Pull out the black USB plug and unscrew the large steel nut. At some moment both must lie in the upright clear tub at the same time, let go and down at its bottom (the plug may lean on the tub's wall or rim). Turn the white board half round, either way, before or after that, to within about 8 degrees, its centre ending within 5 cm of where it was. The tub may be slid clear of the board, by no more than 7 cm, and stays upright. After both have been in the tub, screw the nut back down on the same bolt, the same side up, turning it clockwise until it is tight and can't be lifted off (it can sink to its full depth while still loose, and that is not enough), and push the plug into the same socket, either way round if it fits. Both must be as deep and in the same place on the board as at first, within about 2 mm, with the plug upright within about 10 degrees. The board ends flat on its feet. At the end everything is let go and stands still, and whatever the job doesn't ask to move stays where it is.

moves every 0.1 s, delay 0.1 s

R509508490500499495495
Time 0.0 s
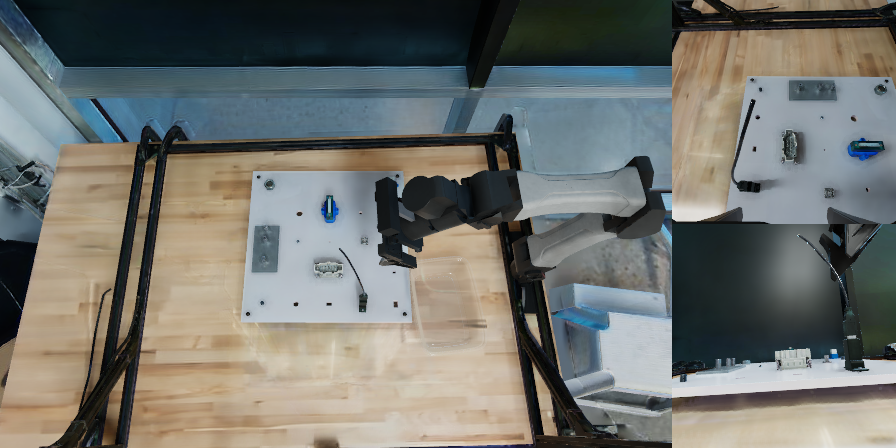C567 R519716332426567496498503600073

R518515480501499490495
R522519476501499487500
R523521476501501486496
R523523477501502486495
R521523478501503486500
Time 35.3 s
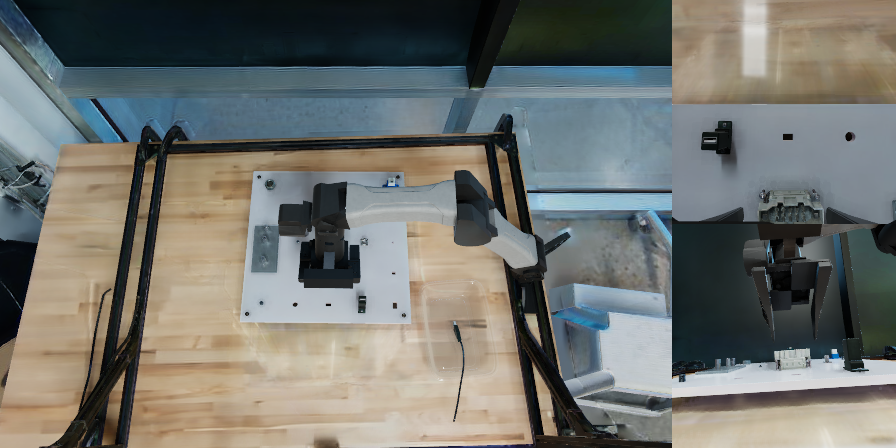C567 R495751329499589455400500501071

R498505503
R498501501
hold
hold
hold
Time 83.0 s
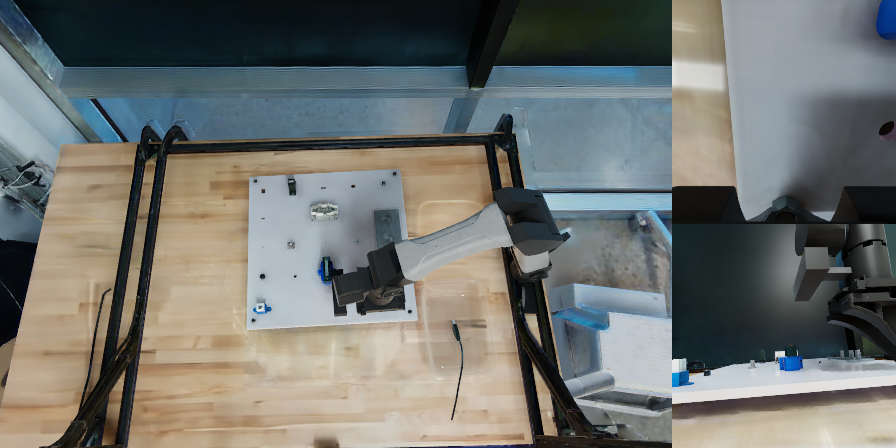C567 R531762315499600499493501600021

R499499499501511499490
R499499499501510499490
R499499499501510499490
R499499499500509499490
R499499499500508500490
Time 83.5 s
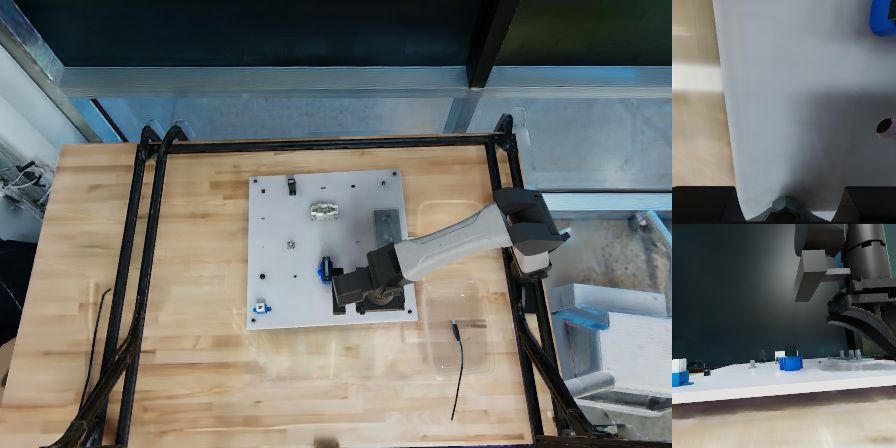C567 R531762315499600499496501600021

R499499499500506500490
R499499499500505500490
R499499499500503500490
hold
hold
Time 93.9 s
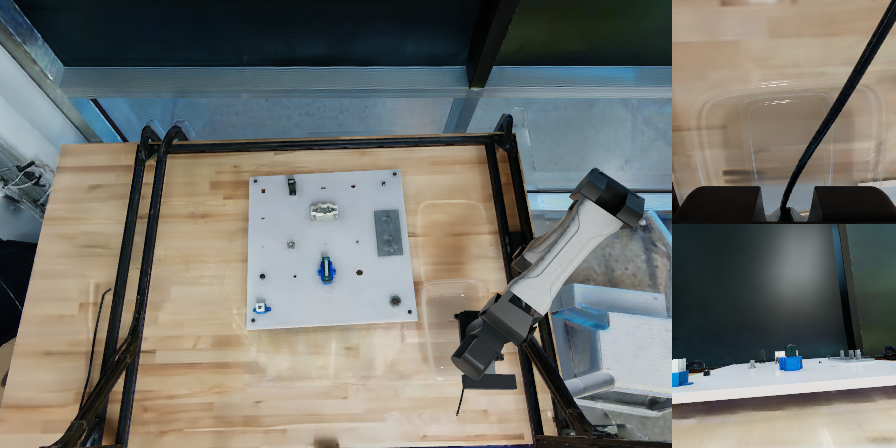C567 R564750301491599495400491504006

R471469520489516510495
R467476523489515510495
R472482518490510509495
R471483516489508509495
R469483517488508510495
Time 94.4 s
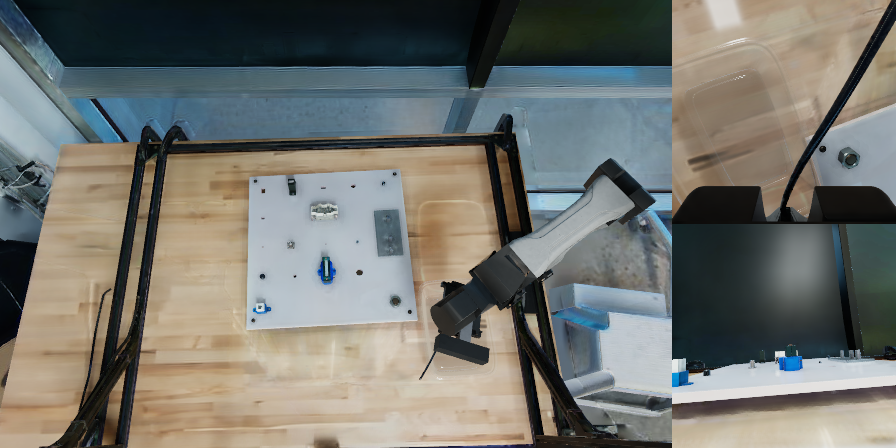C567 R553744311480597489406484529006

R471483516489507510495
R470483517489507510495
R467483519489508511495
R469482518490507511495
R468483518490507511495
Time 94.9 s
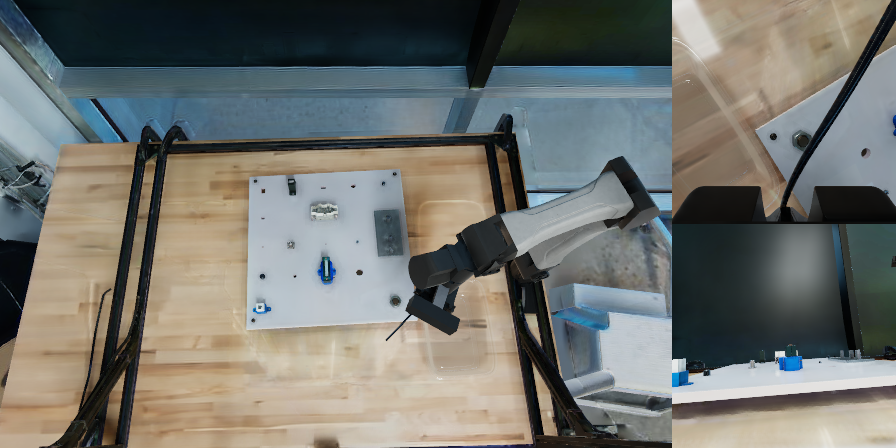C567 R542742322468593484415479548006

R466484519489507511495
R467485519490507510495
R466489520491507509495
R465491521490508509495
R466491521491508509495
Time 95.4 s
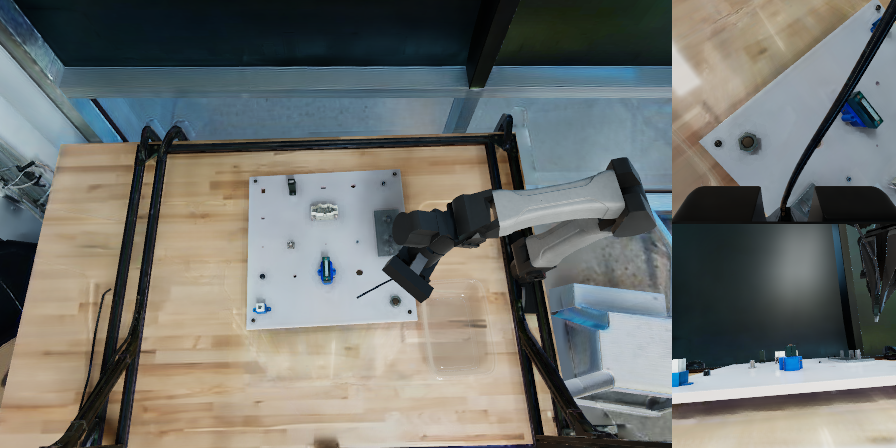C567 R530740332455587480426477564006

R466490522491508509495
R464490522490508509495
R465491523490509509495
R465492523490510509495
R465491524490511509495
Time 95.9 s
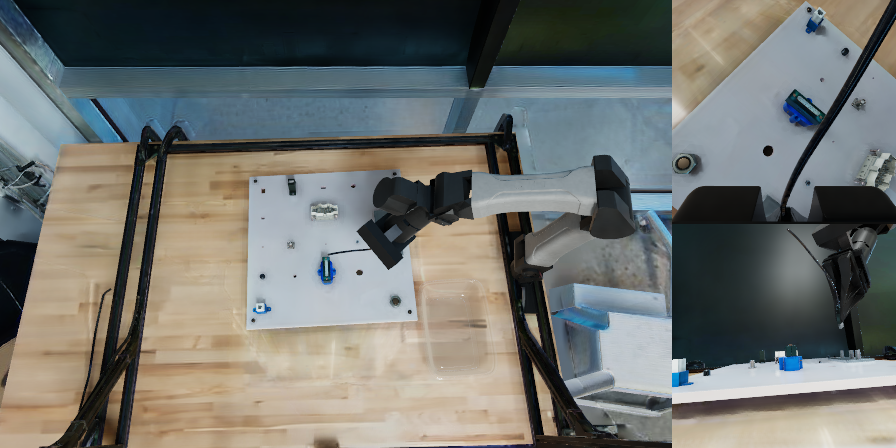C567 R518740343445581479439478576006

R466491523490510509495
R466491525490511509495
R465491526489511509495
R466491525490511509495
R466491526490512509495
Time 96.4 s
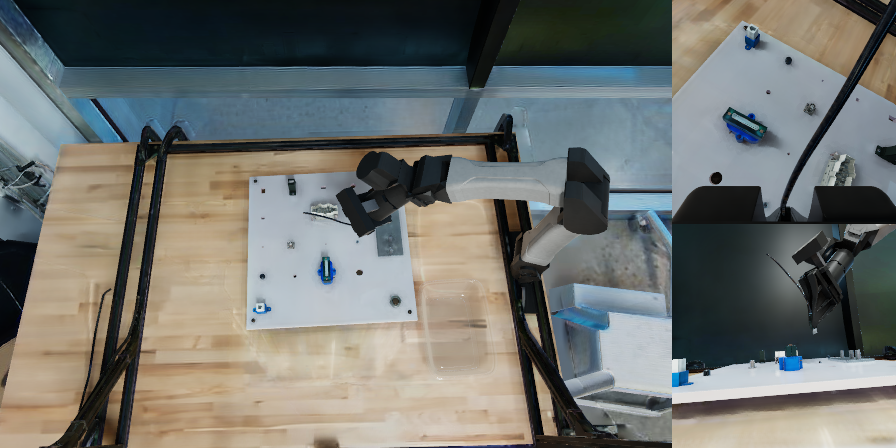C567 R504740354434573482455481587006

R465491526489512509495
R466492526490512508495
R467493528489512508495
R466492528489512508495
R467492528490512508495
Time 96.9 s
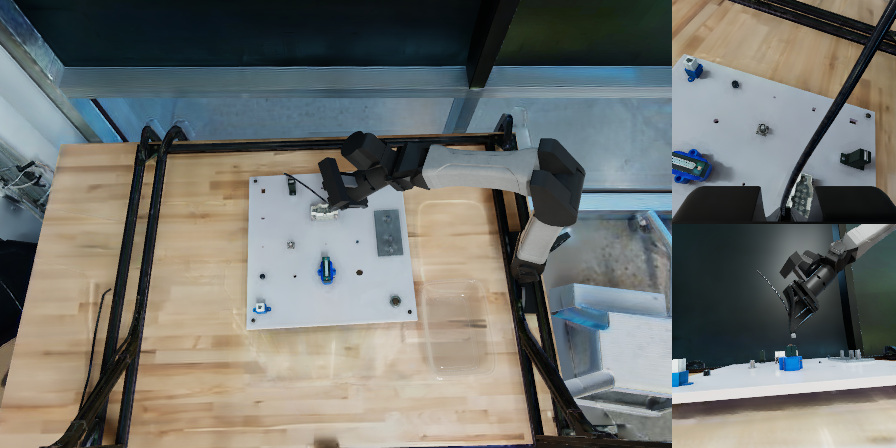C567 R491740365425564487473488595006

R467493528491511508495
R466494529491511508495
R471495525492509507495
R474497524493508506495
R475496522494506505495
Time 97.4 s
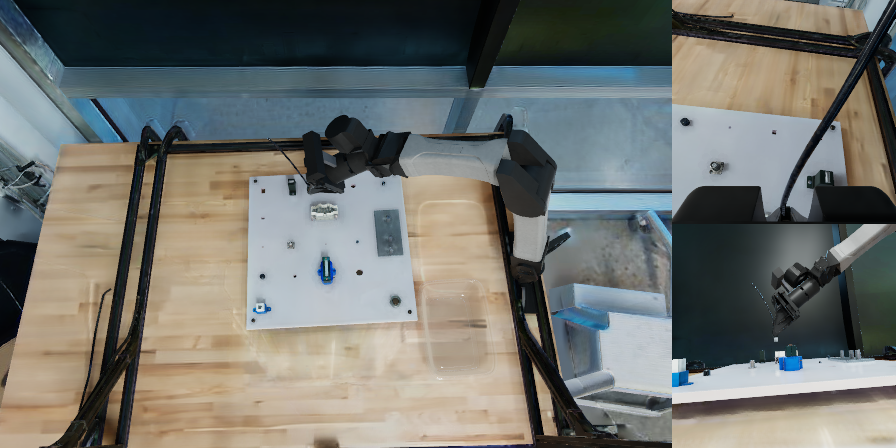C567 R480741375419558493488496599006

R475496522495505505495
R482495517497503504495
R485495515498502504495
R485494513498501504495
R485495513499501504495
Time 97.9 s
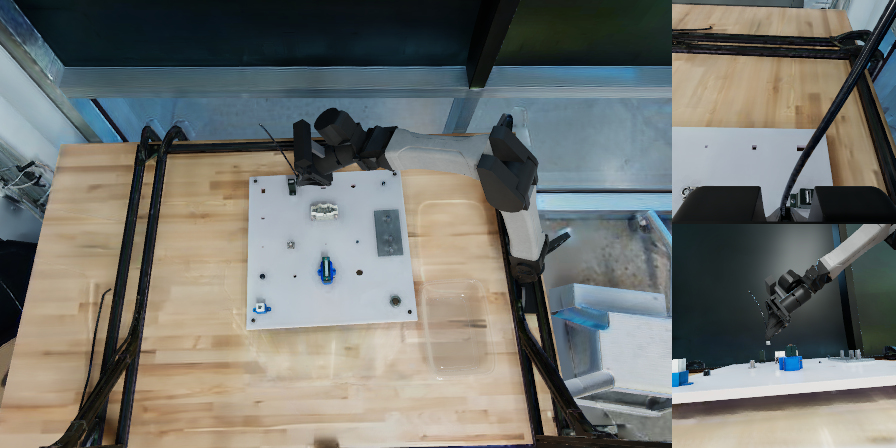C567 R474743381417556495493500600006

R487496513499501504495
R489496512499501504495
R489495512499501504495
R489495512499501503495
R488495512499500503495
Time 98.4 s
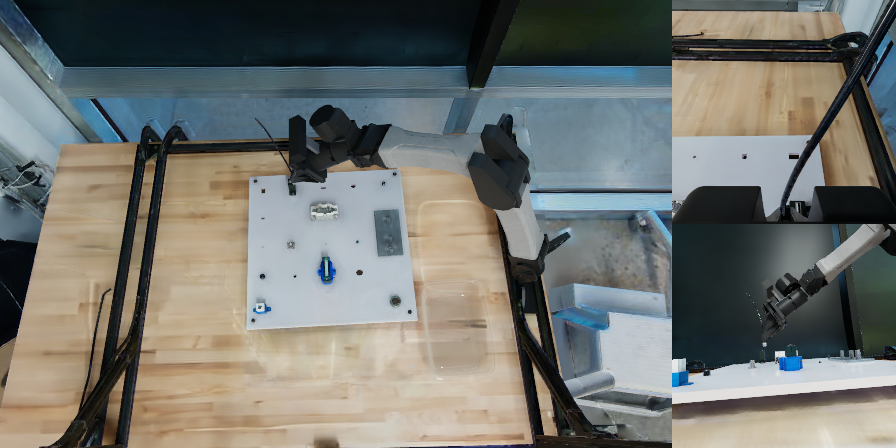C567 R471743384416555496496501600006

R491495509500500503495
R495496507
R496496505
R496496505
R496496505
R496496505
R496496505
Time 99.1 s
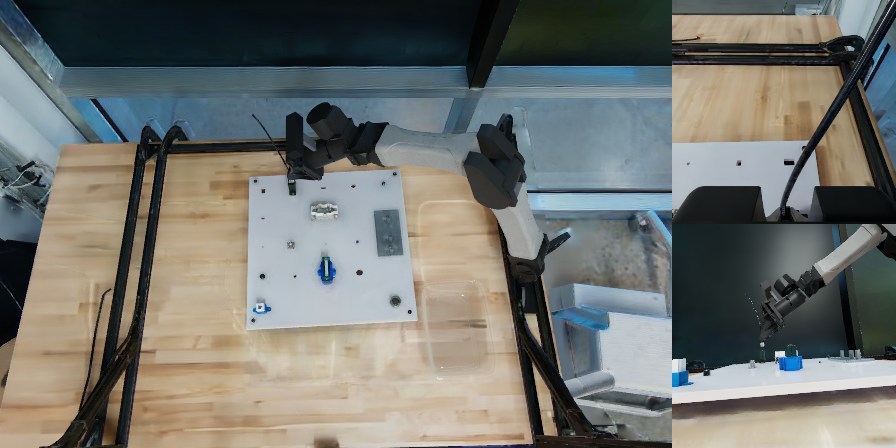C567 R469743385416554496496501600006

R497496504
R498497502
hold
hold
hold
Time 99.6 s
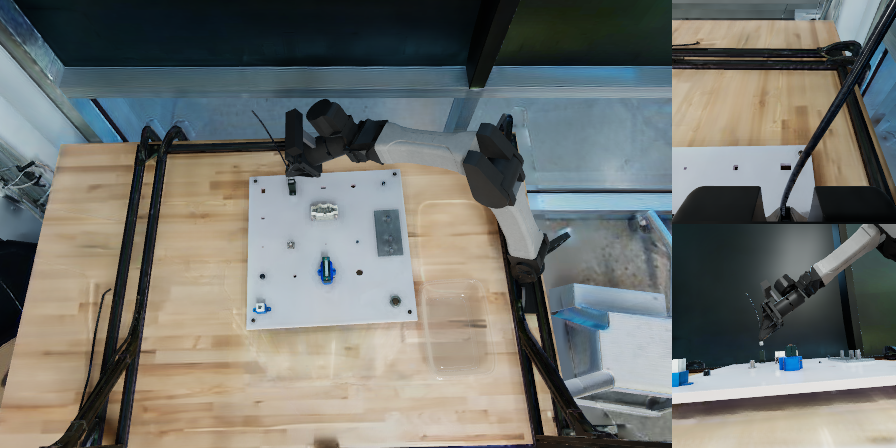C567 R468742386415553496496501600006

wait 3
R501503500
R501506499
R502507499
R504509498
R505510497
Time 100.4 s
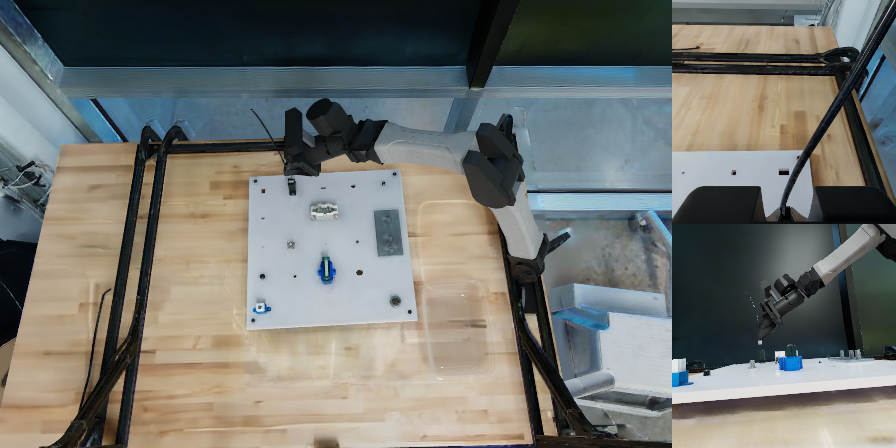C567 R467741386414551496496500600006

R505510497
R505510497
R505510498
R505510497
R504509498
R503506498
R501502499
hold
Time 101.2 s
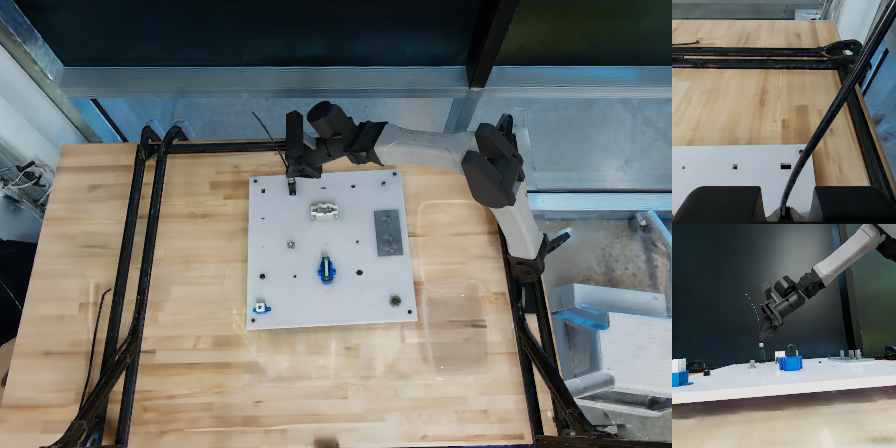C567 R469743386415552496496501600006

hold
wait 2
R502502500
R503503501500501501495
R503503501
R503500501
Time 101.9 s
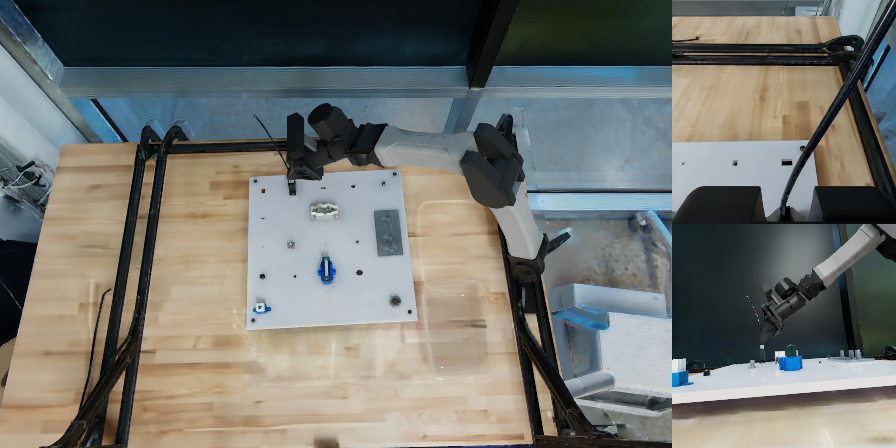C567 R469745386415552496496501600006

R503500501
R503501501
R503501499
R503502499
R503503499
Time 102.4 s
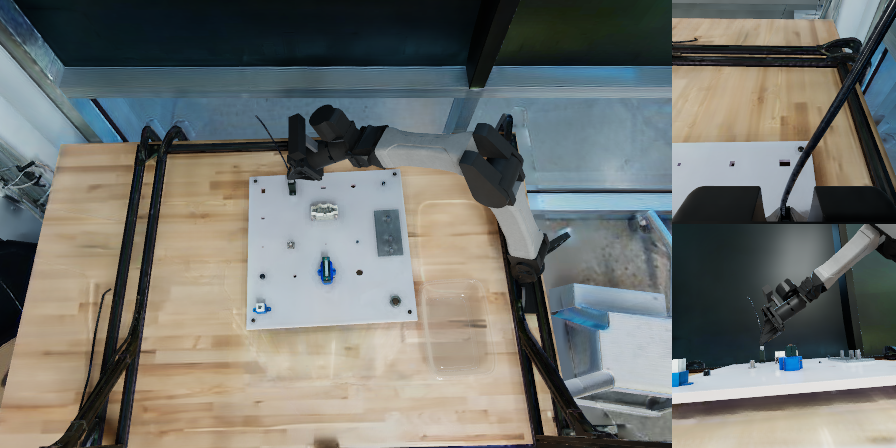C567 R469746386414551497496500600006

R503504499
R503504499
R503503499
R503503499
R503503499
R503503499
R503503499
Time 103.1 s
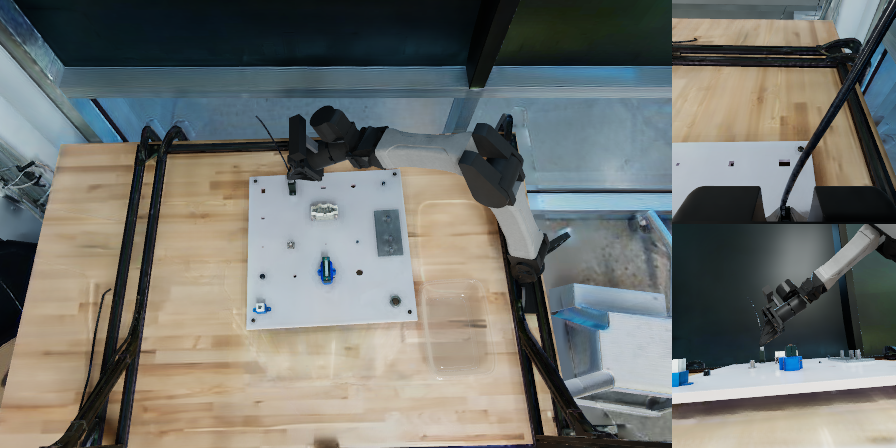C567 R469747386414551497496500600006

R502502499
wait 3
R504512498498500496495
R507525497497500494495
R511536495496501491495
R516549494495501487495
R520559492494501485495
R523568491493502482495
R523567491493502483495
R522566491493502483495
R522566491493501483495
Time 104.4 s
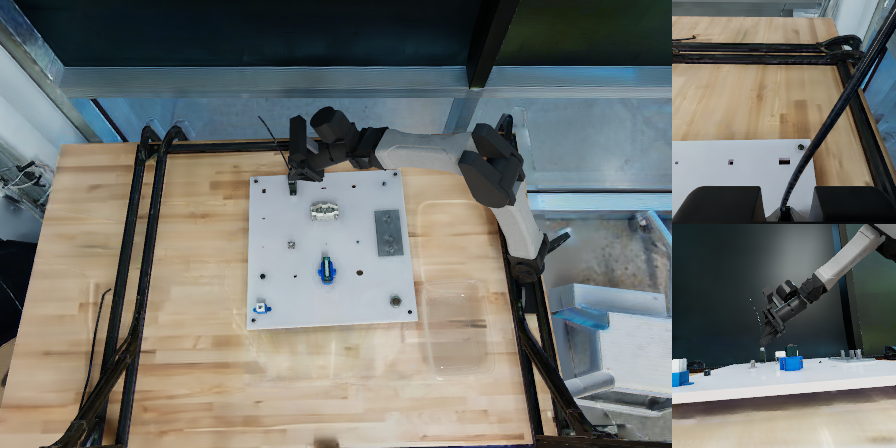C567 R469748386414551497497500600006

R522565490493501483495
R522565490493501483495
R522565491493501483495
R522565491493501483495
R522565490493501483495
R522565490493501483495
R522565491493501483495
R522565491493501483495
R522565490493501483495
R522565490493501483495
R522565490493501483495
R522565490493501483495
R522565490493501483495
R522566491493501483495
R522566490493501483495
R522566490493501483495
R522566490493501483495
R522566490493501483495
R521566491493501483495
R522566490493501483495
R521566491493501483495
R521566490493501483495
R521566490493501483495
R521566490493501483495
R521566490493501483495
R521566491493501483495
R521566490493501483495
R521566490493501483495
R521566490493501483495
R521566490493501483495
R521566490493501483495
R521566490493501483495
R521566490493501483495
R521566490493501483495
R521566490493501483495
R521566490493501483495
R516554493494501487495
R510542494496500491495
R506530496497500494495
R502518498499500497495
R500510498499500498495
R498501499500499500495
R498501499
R498502499
R498502499
R498502499
R498502499
R498502499
R498502499
R498502499
R498502499
R498501499
R498502499
R498501499
R498501499
R503513498499500497495
R507524496497501494495
R512537495496501490495
R516549494495502487495
R520558493494502485495
R524568492493502483495
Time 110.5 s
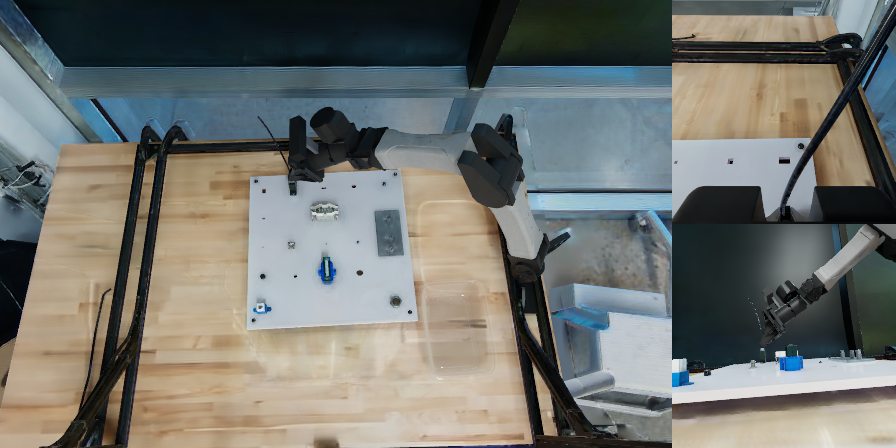C567 R469748386414552497497500600006

R524567492493502483495
R524566492493502483495
R524565492493503483495
R524565492493503483495
R524564493493503483495
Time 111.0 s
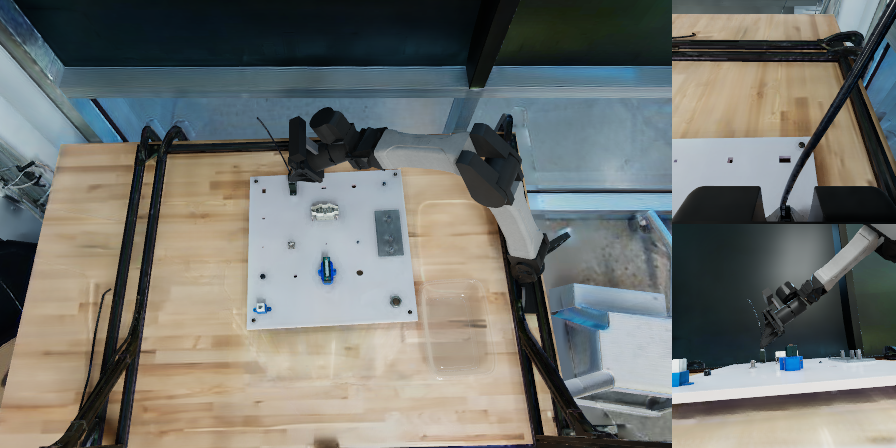C567 R469749386415552496496501600006

R524563493494503483495
R524562493494503484495
R524562493494503484495
R525562493494503484495
R525562493494503484495
R525562492494503484495
R525562492494503484495
R525562492494503484495
R525562493494503484495
R525562493494503484495
R525563493494503484495
R525562492494503484495
R525562492494503484495
R525562492494503484495
R525562493494503484495
R525562493494503484495
R525562492493503484495
R525562492494503484495
R525562492494503484495
R525562492494503484495
R525562492494503484495
R525562493494503484495
R519549495495503488495
R513536496497502491495
R509524498498502494495
R506512499499502497495
R503503500500501499495
R501494501501501502495
R501495501
R501496500
R501496500
R501496500
R501496500
R501496500
R501496500
R501496501
R501496501
R501496501
